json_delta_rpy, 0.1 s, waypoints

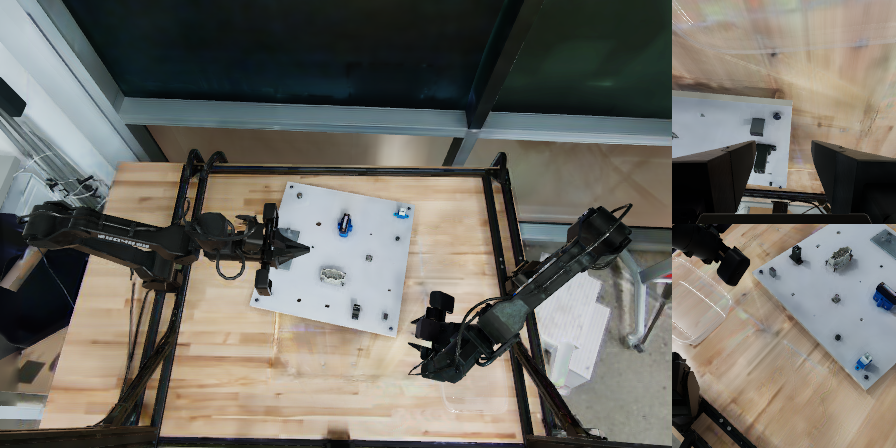R 292 134 97, 58 -18 -79, 18 98 -10, 43. Camera 473 314 1055, 1 -43 -90, -100 -3 0

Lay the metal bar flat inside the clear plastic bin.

{"arm": {"position": {"x": 35.6, "y": -36.1, "z": -9.6}, "rotation": {"roll": 2.8, "pitch": -7.0, "yaw": -0.2}, "grip": 0.55}}
